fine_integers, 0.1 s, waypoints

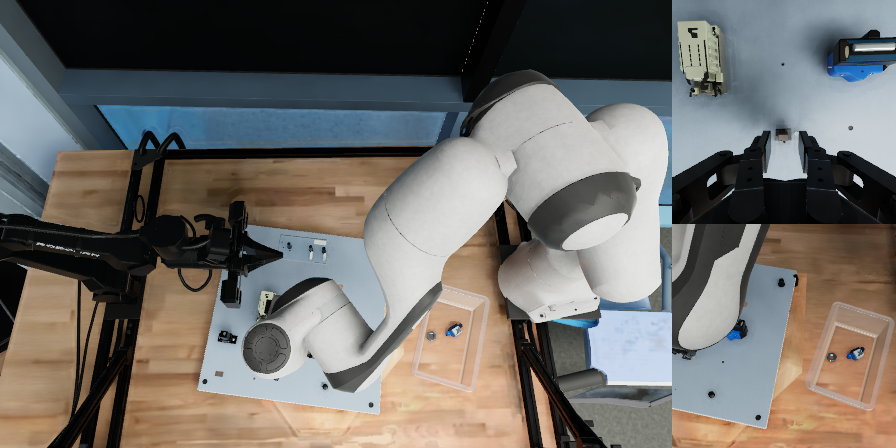R 528 152 77, -3 -16 -99, -99 17 1, 26. Camera 450 305 1070, -1 -40 -92, -100 0 1
52831,15196,7688,19398,-23040,1473,2611

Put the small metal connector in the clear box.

53009,15333,6401,19262,-23181,1532,2608
